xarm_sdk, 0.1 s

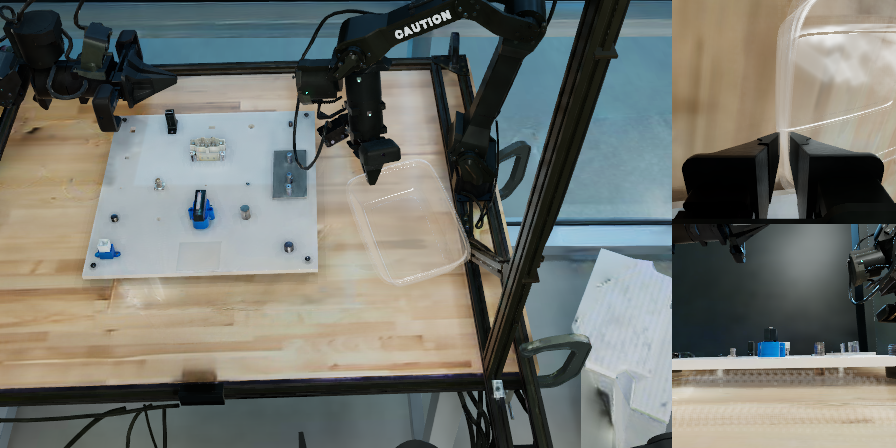R 185 26 82, -9 36 -93, -21 91 37, 6. Camera 274 914 1015, -2 -64 -76, -100 3 0
arm.set_servo_cartesian([185.3, 26.0, 82.0, 158.2, -0.3, -167.1])
arm.set_gripper_position(59)

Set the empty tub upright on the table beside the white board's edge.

arm.set_servo_cartesian([192.0, 47.3, 93.1, 157.9, -7.0, -173.2])
arm.set_gripper_position(0)
